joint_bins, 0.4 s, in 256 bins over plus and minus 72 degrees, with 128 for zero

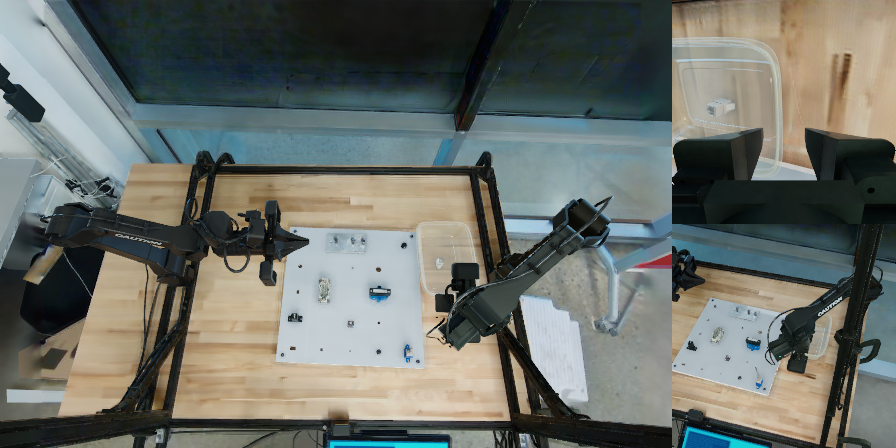R joints 40 81 53 -75 16 42, 159 75 92, 0 -34 -94, 0 94 -34, 37. Camera 470 306 1026, 0 -43 -91, -100 -2 0

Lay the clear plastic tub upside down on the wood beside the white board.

127 127 125 129 129 127 121
